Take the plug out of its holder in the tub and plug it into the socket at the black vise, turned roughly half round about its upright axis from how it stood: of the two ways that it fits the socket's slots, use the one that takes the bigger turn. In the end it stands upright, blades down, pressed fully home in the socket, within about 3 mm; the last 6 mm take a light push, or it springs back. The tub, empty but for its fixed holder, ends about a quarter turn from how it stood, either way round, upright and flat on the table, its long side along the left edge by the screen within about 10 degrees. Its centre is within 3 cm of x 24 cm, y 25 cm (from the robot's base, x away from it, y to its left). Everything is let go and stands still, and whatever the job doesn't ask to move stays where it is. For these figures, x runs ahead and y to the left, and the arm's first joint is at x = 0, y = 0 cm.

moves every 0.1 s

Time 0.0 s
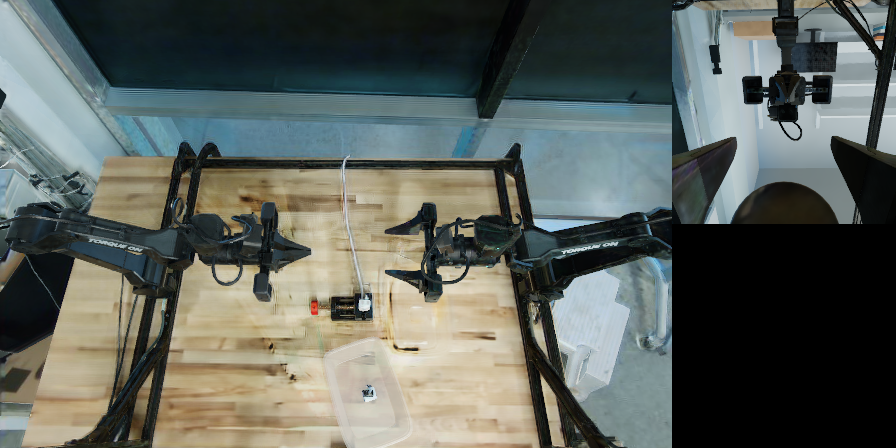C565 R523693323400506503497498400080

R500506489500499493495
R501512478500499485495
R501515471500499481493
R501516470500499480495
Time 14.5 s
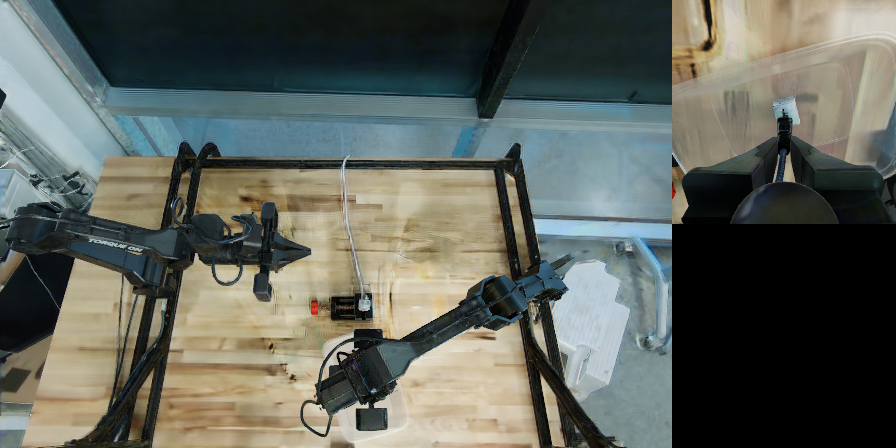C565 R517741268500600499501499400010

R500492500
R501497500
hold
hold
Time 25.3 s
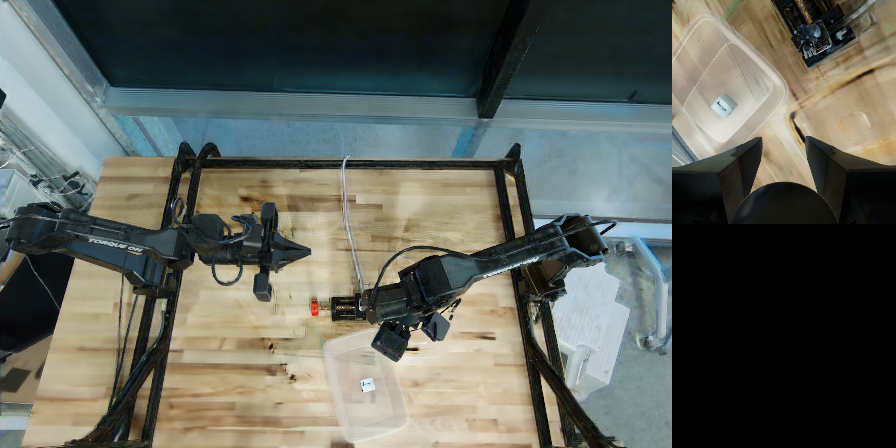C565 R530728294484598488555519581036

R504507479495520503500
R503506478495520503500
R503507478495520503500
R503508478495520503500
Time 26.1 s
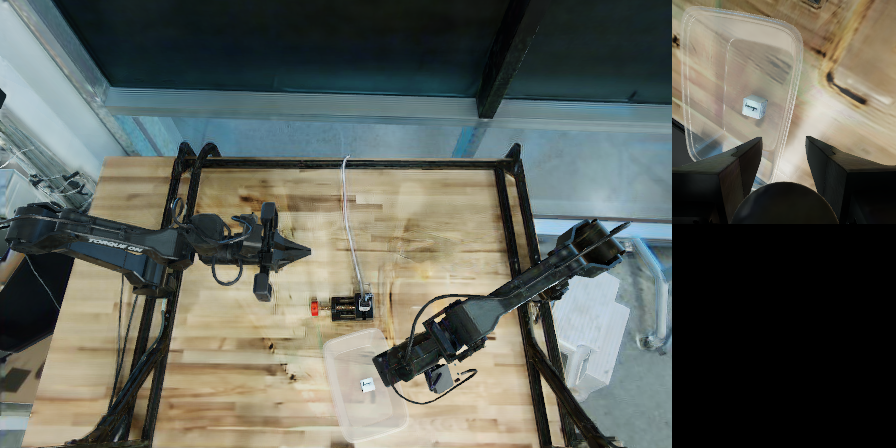C565 R533735278470595489586532540036

R501508493498509501500
R502508494498507501500
R501507494498506501500
R501506496499506500500
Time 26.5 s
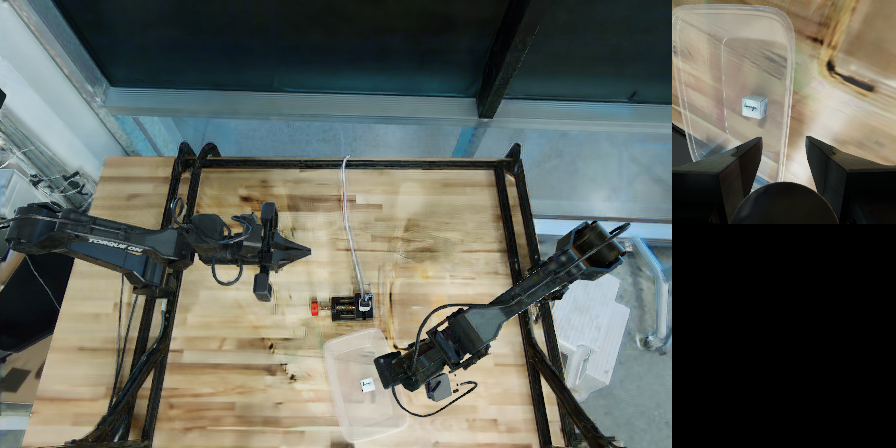C565 R533737276467594490588534532036

R501505496499505500500
R501506497499505501500
R501506497499504501500
R501505497499504500500
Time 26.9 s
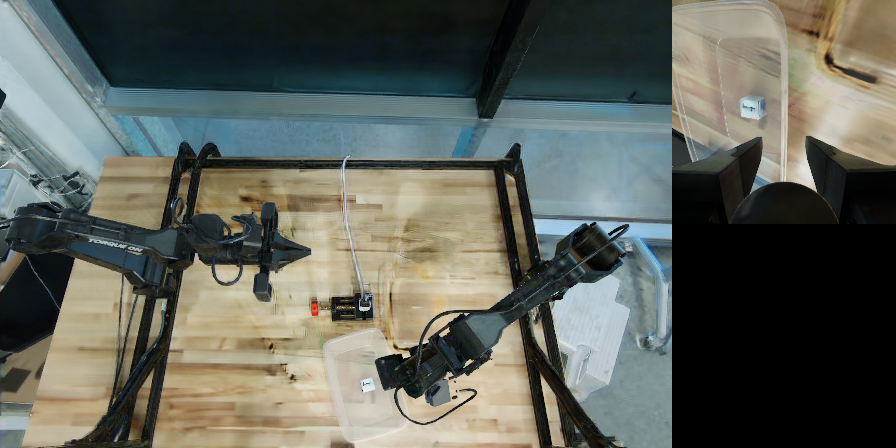C565 R534739274466593491590536525036

R501503499
hold
hold
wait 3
R496510499
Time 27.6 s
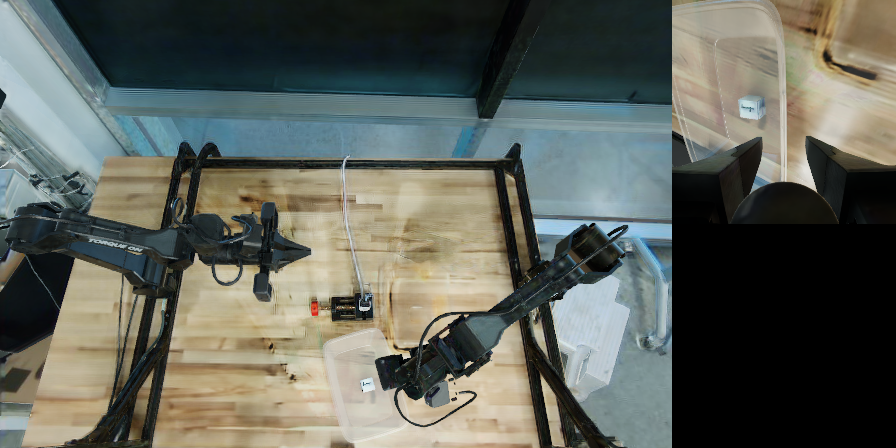C565 R533740274466594491591535523036

R492517499500499501500
R492519499
R496510499
R497508499500500500485
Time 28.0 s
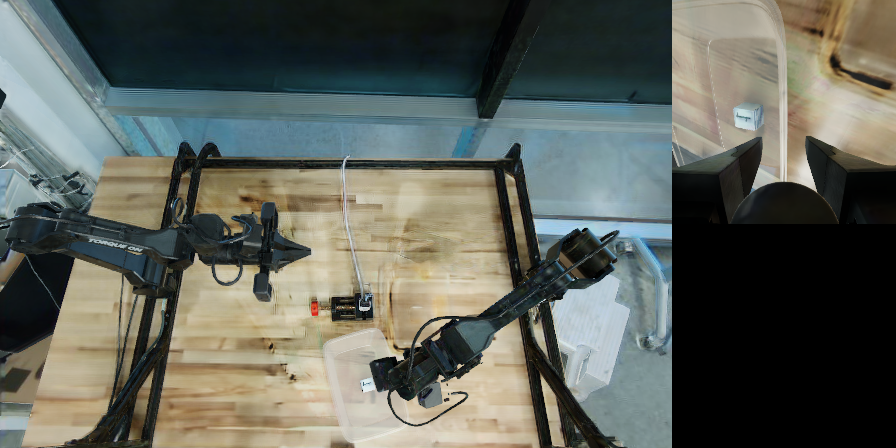C565 R531746273465593491590536524034

R496509499500500500485
R497509498500500500491
R497507499
R498506499
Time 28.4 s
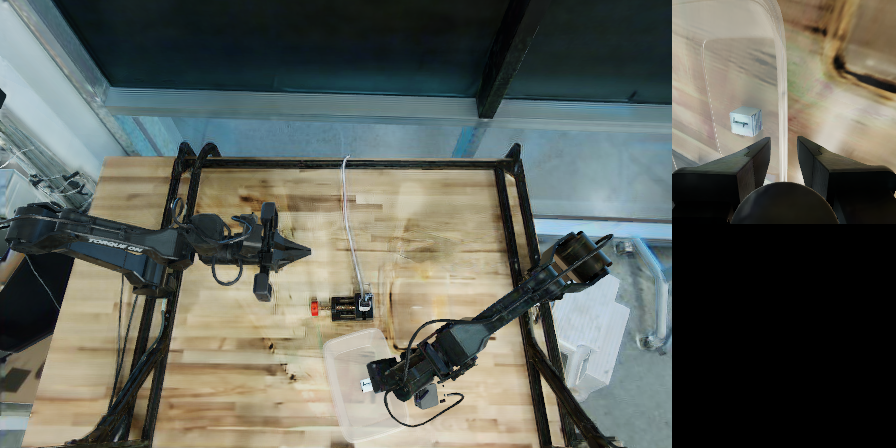C565 R530749273465593492590536524022

R498506499
R498505499
R498505499
R498504499
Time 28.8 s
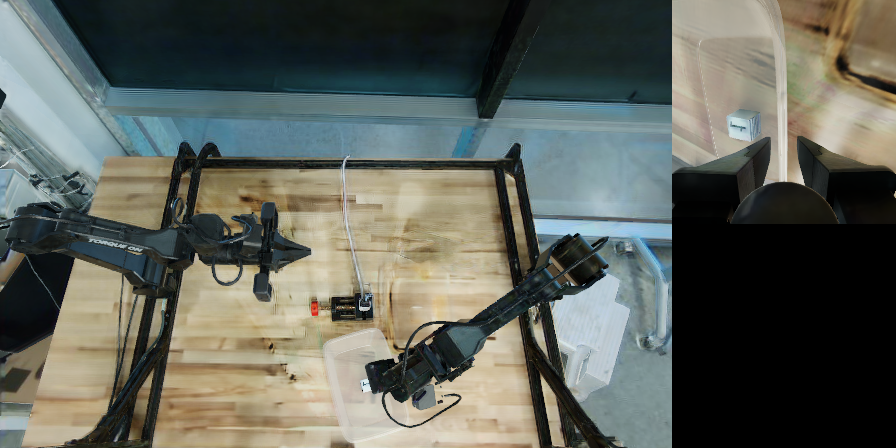C565 R529751273465593492590536524022

R499503500500500499477
R500500500500500500477
R500499499500499500490
hold
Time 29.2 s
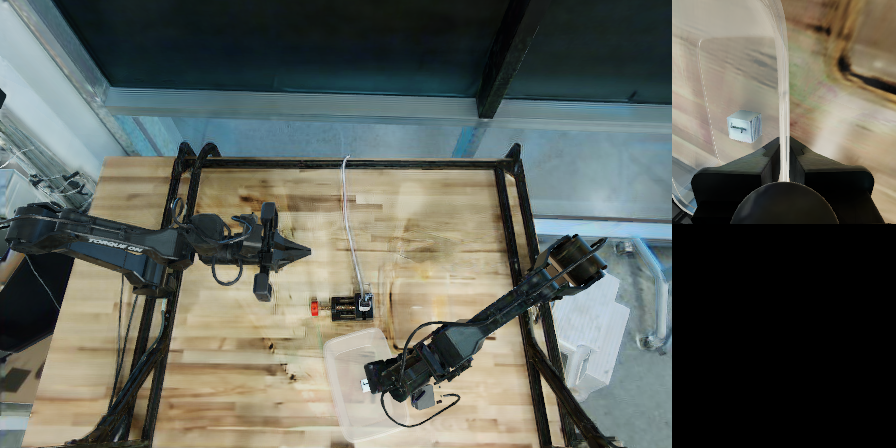C565 R529752273465593492590536524003

hold
hold
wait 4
R501495500
R503490501
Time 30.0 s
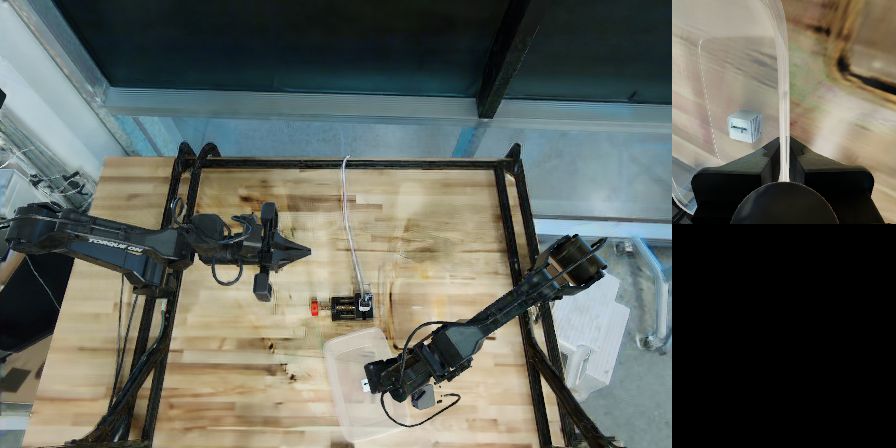C565 R529751273466594492590535524003

R511489501
R516488499
R519491503500492501498
R517493506500485501498
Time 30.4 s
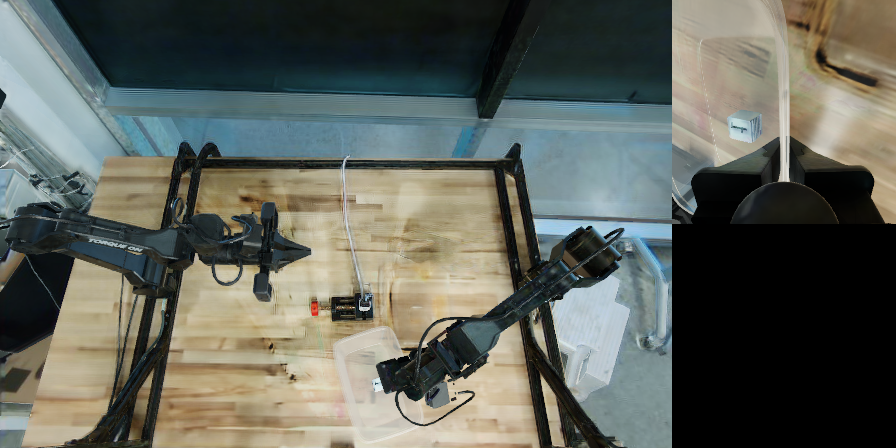C565 R536747274467594489589535531003

R517497507500480501498
R516498505500480500498
R516500505501480500498
R516500504500480501498
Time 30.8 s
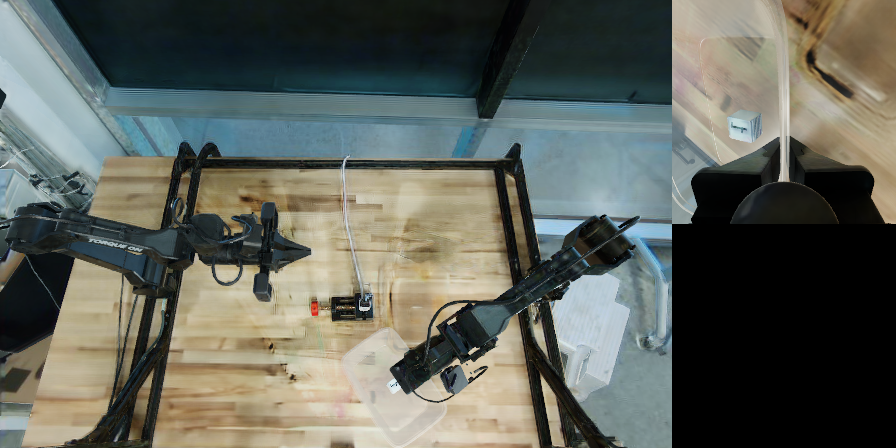C565 R542747276471594480577535554003

R516501504500481501498
R513500503500481501498
R512500503500480500498
R512501503500480500498
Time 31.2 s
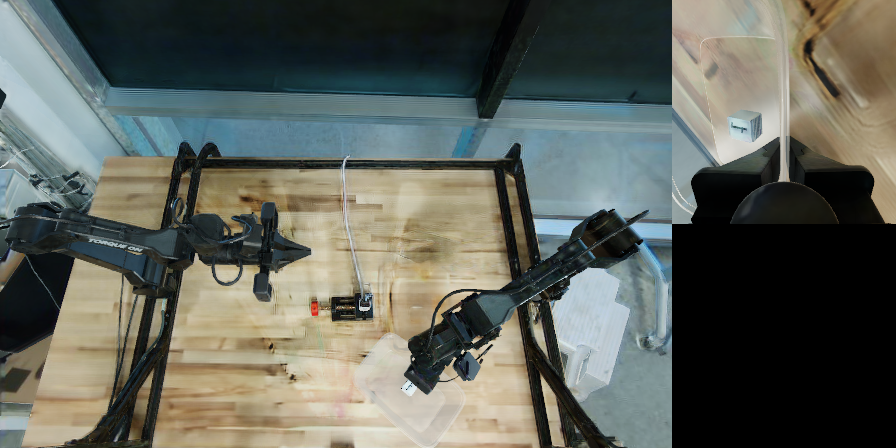C565 R547747277477594473562535570003

R512501502500480501498
R511501501500480501498
R510500501501481500498
R510500500500481500498
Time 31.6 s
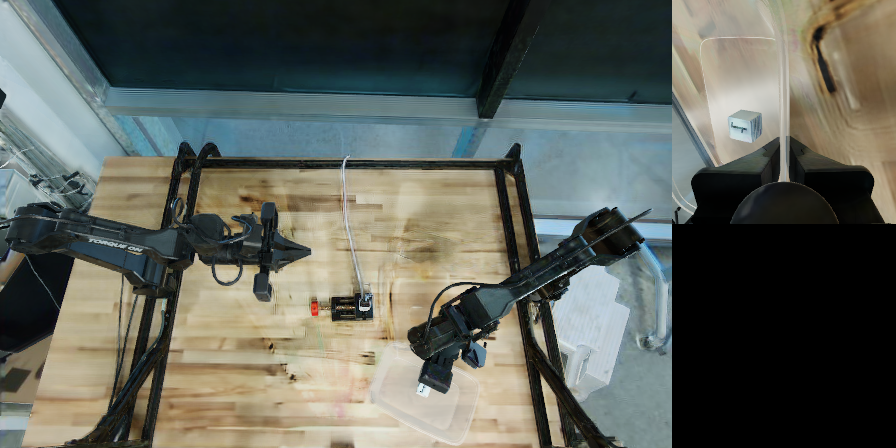C565 R552747278486594467537535586003

R510500499500480501498
R510500498500480501498
R510501498500480501498
R509500498500480500498
